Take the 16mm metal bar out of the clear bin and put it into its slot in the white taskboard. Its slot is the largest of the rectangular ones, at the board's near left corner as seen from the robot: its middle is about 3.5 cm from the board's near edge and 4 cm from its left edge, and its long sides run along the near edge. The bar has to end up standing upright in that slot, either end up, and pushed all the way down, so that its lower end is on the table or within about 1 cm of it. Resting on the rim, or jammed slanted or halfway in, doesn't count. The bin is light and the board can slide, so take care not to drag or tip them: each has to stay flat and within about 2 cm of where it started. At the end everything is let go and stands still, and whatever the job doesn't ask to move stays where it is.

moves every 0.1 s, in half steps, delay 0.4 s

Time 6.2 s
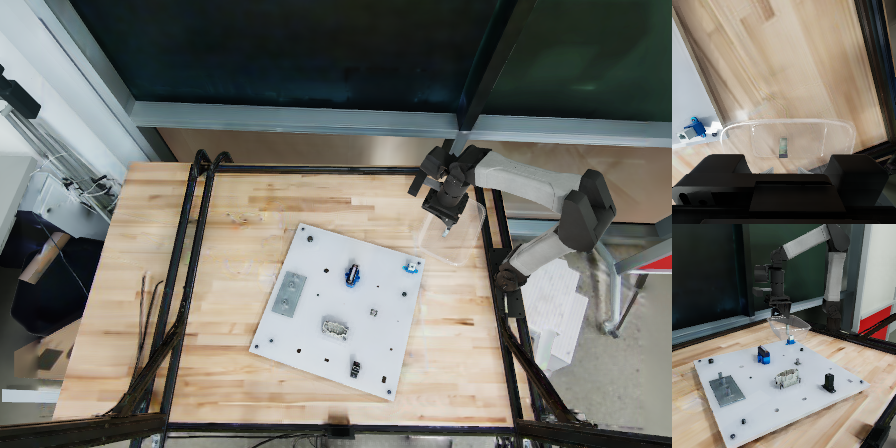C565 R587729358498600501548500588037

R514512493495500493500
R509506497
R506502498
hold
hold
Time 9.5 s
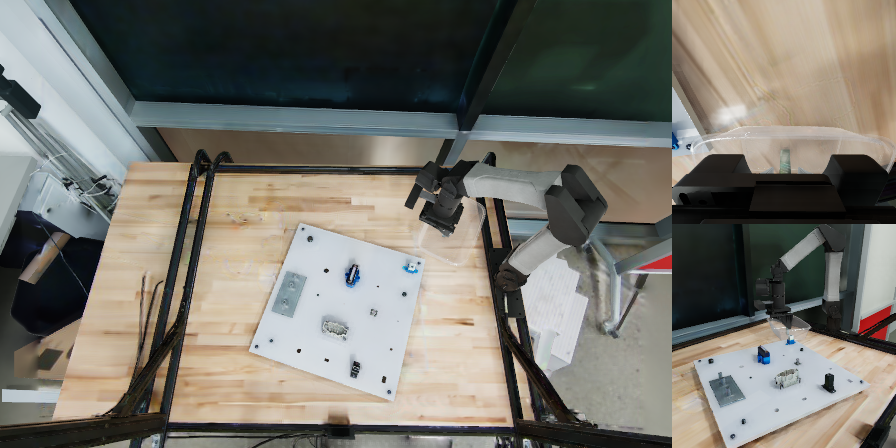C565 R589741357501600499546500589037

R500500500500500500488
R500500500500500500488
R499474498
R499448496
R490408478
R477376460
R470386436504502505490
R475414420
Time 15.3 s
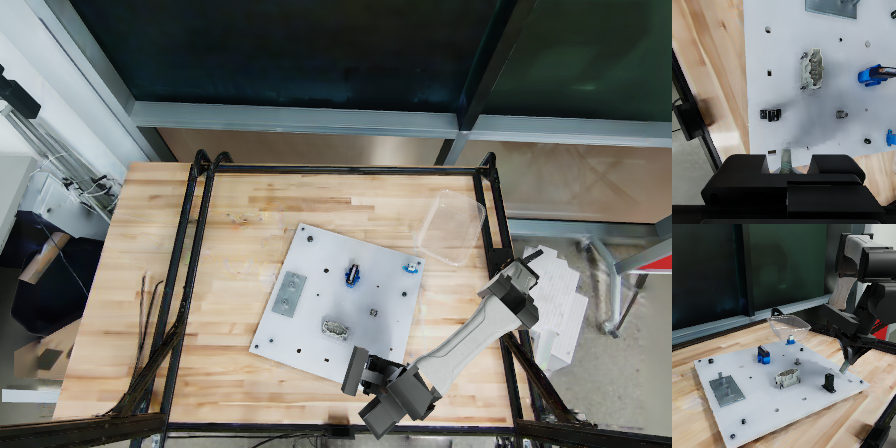C565 R538731260479593529532478592014

hold
hold
hold
hold
R500506487499496503490
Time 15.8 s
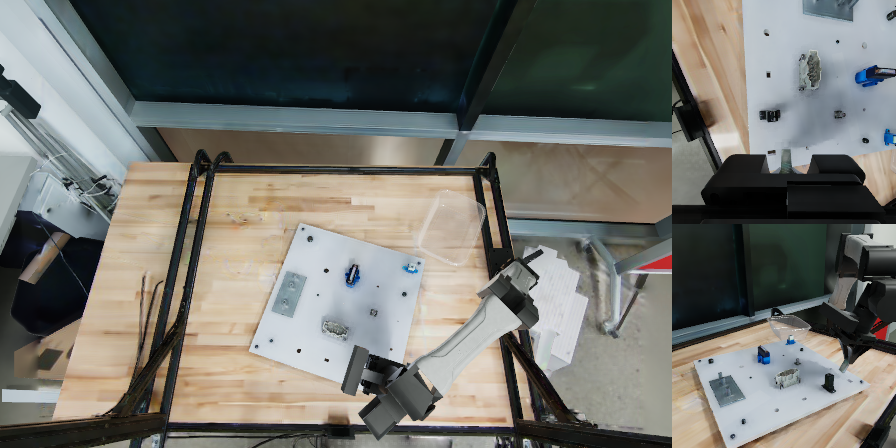C565 R538731260479593530532478592014

R501510478499494503490
R498514473497494503490
R498516471497494503490
R495514474496496506490
R493512481497498503490
R491512488
R493516492
R494520496500500500490
R494514496
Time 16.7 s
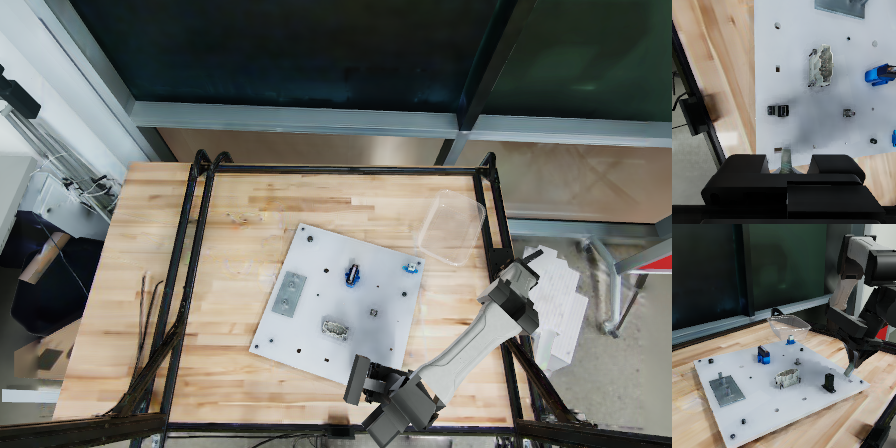C565 R539733256477593529530478593014

R497510497
R497506497
R497506497
R497506497
R497506497
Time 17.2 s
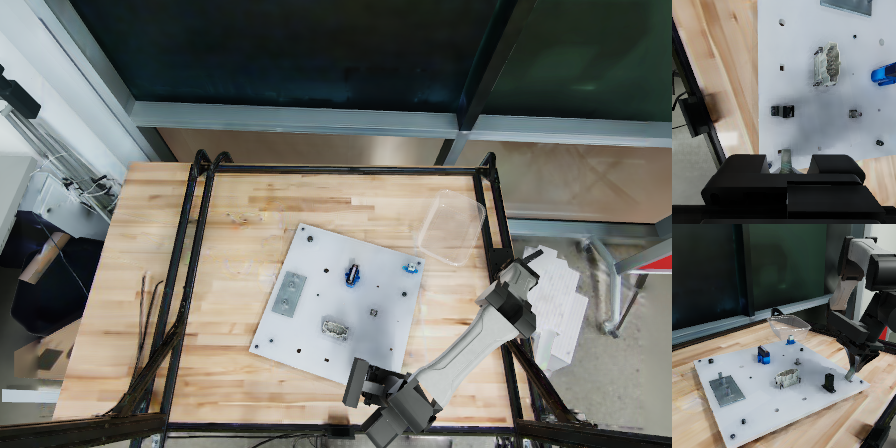C565 R538735255477593529529478593014

R497506497
R497506497
R497506497
R497504499
R497504499
R499504498
R497504499
R497504499
R499504498
R499504498
R499504498
R497504499
R499504498
R499508498
R497510499
R499510492498498501490
R500508483496496501490
R502508478496496501490
R505508473494494502490
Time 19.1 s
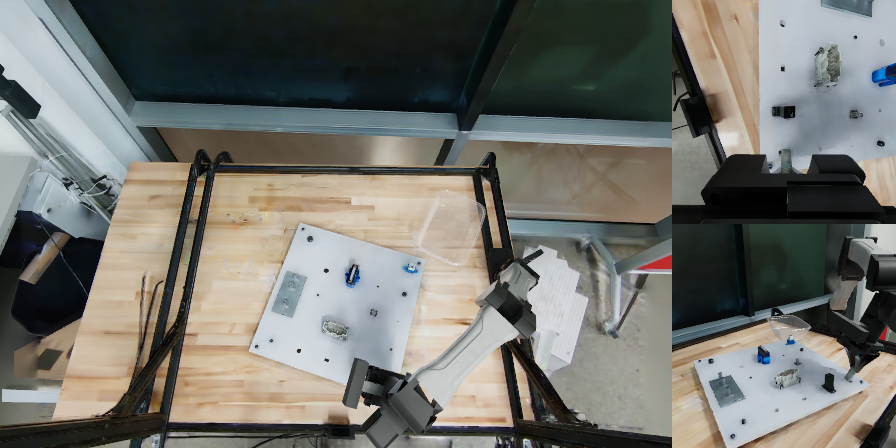C565 R538735255477593529529478593013

R507508472494494500490
R509508473496494500490
R509504478495496498490
R509504478493496498490
R509504478493496498490
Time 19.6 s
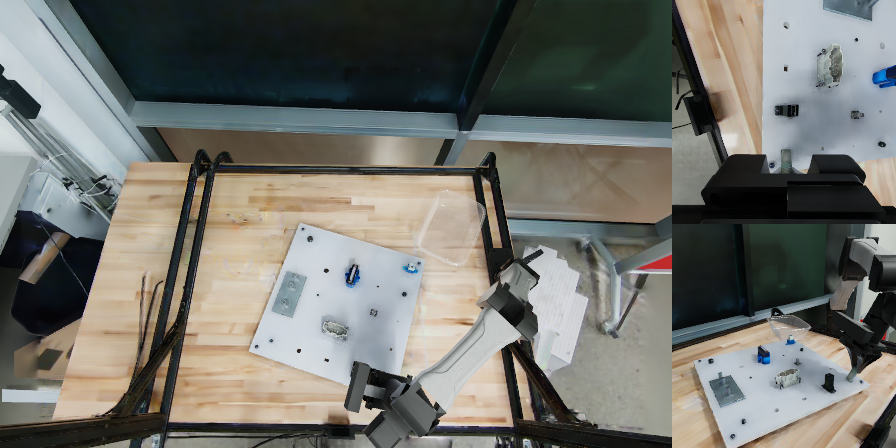C565 R538735254475592530528478593013

R509504478492496496490
R507504478492498496490
R507506478492498496490
R508508480492498496490
R506510481492498496490
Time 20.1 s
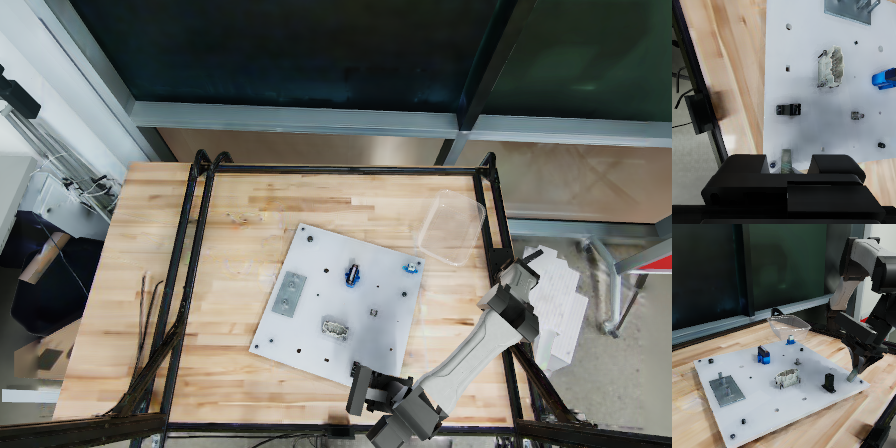C565 R538736253473591531527476593013

R503506486486506490490
R502504489478514487490
R501504491472512481490
R501506491468510476490
R501506491465506475490
R501506491464502473490
R500508494465500475490
R499510496468500476490
R497510499471498479490
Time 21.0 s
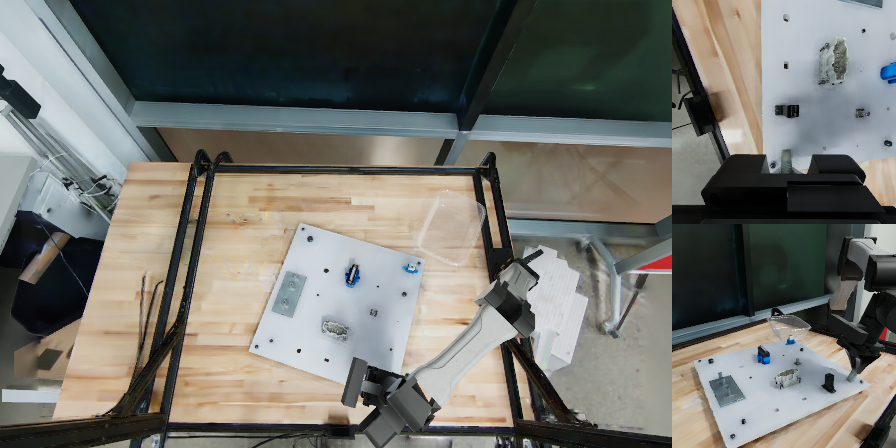C565 R538736254479594526530481594013

R496512501476498481490
R495514504482498485490
R496514506486498490490
R498500505490498495490
R496490506491498499490
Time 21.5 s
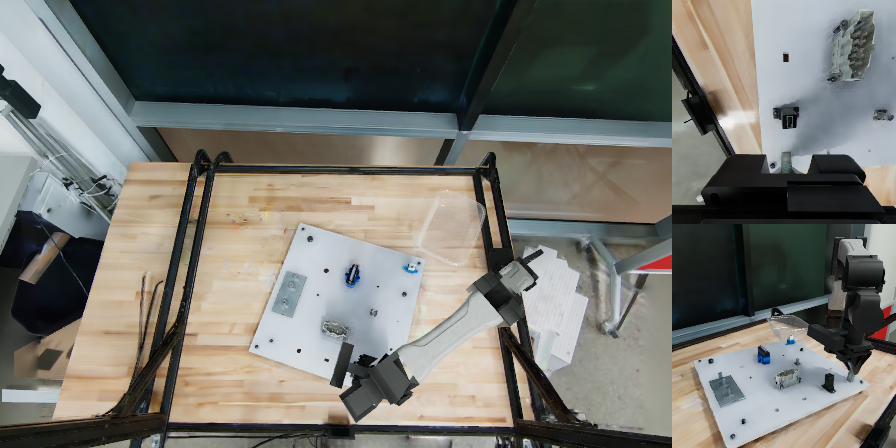C565 R537737255494600507531495595013

R495488508
R496492508
R496496508499500503490
R496494508
R496494508
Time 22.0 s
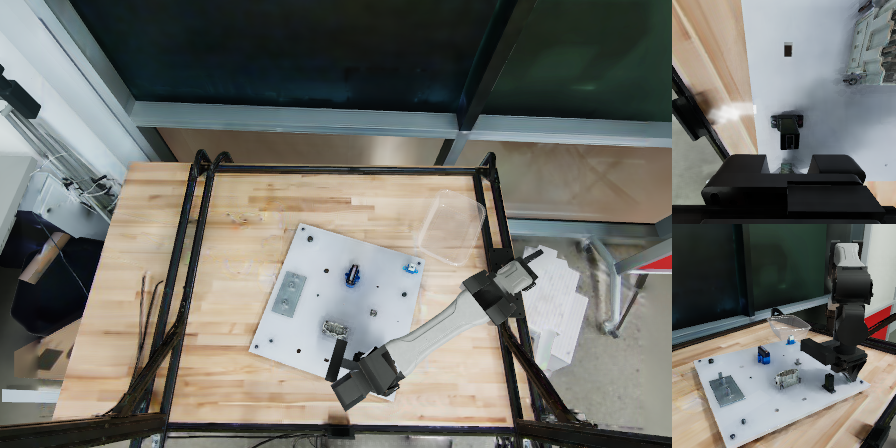C565 R536742255501600500530499595013

R496494508
R496494508
R496494508
R496494508
R496494508
R496494508
R496494508
R496494508
R496494508
R496494508
R496494508
R496494508501500504519
R496494508501500504519
R496494508501500504518
R500500500500500500500
R500500500500500500500
